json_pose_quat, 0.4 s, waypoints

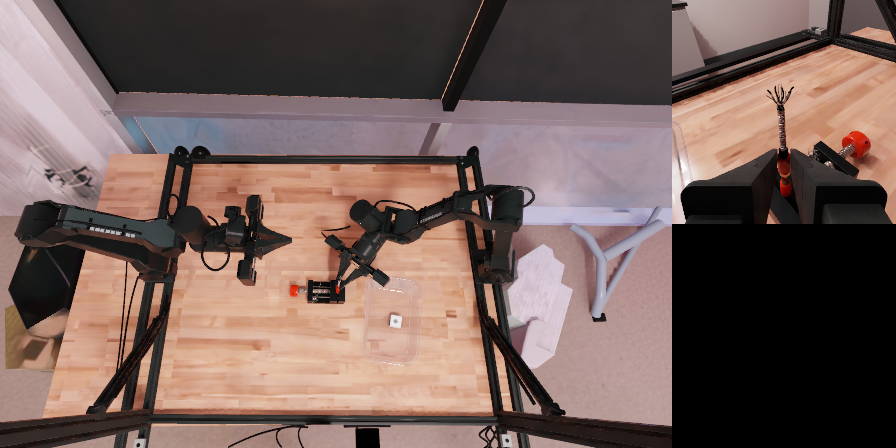R 419 50 91, 59 73 -33, 77 -64 -4, 10. Camera 473 301 1055, -4 -40 -92, -100 1 4
{"arm": {"position": [0.419, 0.050, 0.091], "rotation": [0.261, -0.744, -0.335, -0.516], "gripper": 0.010}}

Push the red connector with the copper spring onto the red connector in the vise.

{"arm": {"position": [0.420, 0.048, 0.099], "rotation": [0.303, -0.713, -0.399, -0.490], "gripper": 0.000}}
